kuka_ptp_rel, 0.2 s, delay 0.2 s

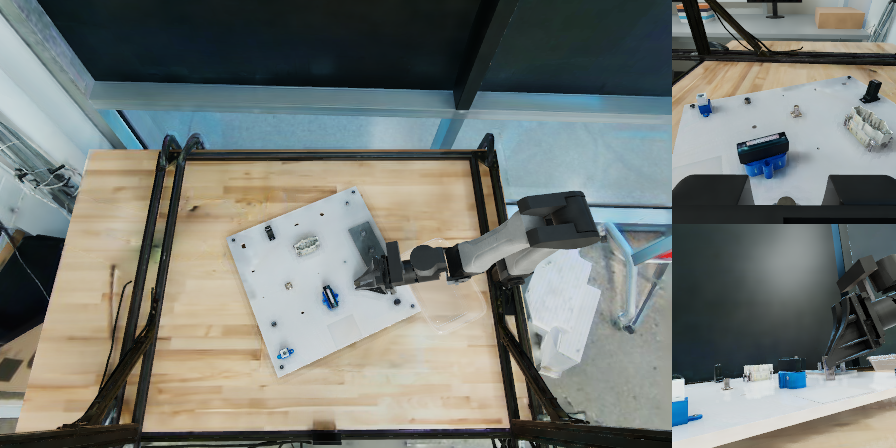R joints 6 89 20 51 1 0, 378 35 59, 95 8 -29, 8 -100 0, 13. Camera 451 304 1059, -1 -40 -92, -100 0 1

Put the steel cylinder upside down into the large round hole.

PTP_REL {A1 -0.05, A2 1.54, A3 -0.47, A4 2.10, A5 -0.05, A6 -0.02}
GRIP(0.0)
